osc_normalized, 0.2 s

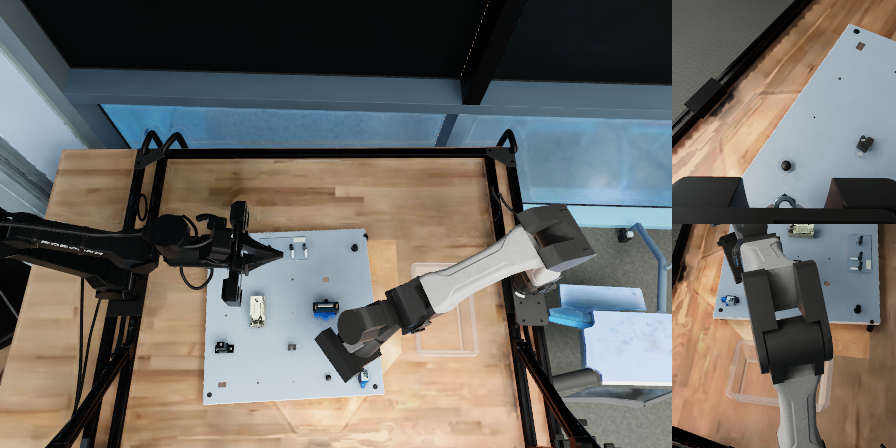R 414 185 89, 52 42 -74, 59 -80 -3, 16. Camera 449 305 1079, -1 -39 -92, -100 0 1

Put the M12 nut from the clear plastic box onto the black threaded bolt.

[0.028, 0.030, -0.063, 0.002, 0.003, -0.009, 1.00]
